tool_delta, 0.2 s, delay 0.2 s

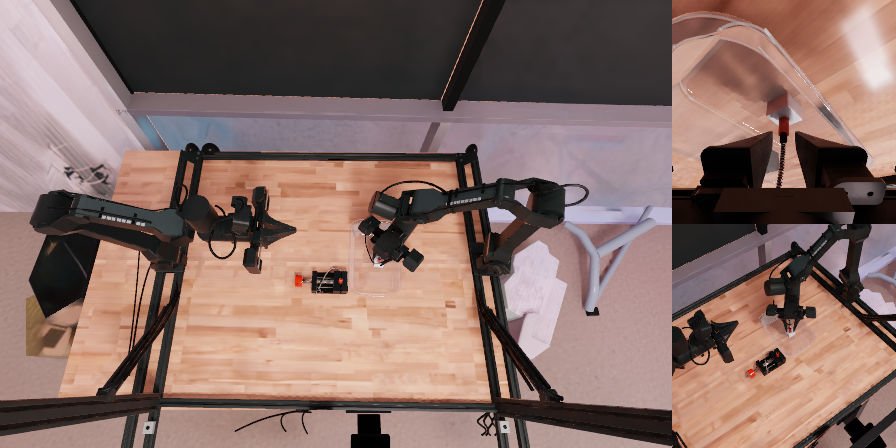R 155 979 321, -34 86 -38, 76 1 -66, 23. Camera 1024, 3 92 40, 100 -3 0

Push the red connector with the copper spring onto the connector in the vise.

R509500505500500500498
